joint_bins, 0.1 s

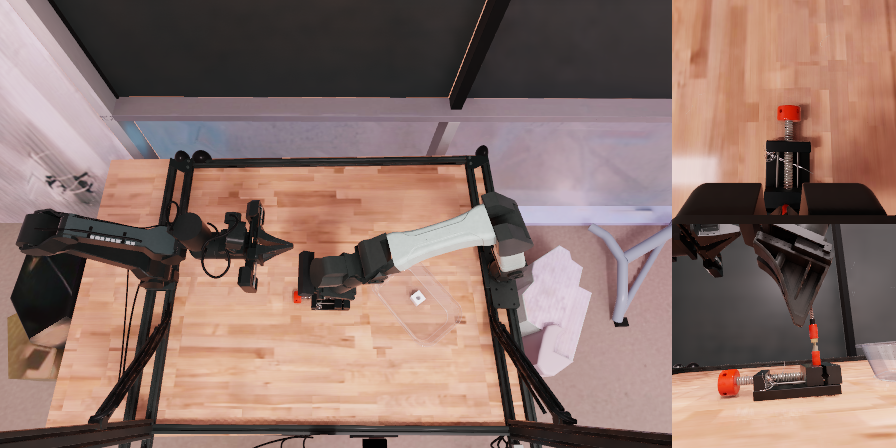R joints 10 114 92 -41 5 9, 442 72 98, 46 -1 -89, -1 -100 0, 3. Camera 461 319 1074, -2 -40 -92, -100 1 2

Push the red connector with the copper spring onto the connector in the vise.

128 128 124 133 128 128 0
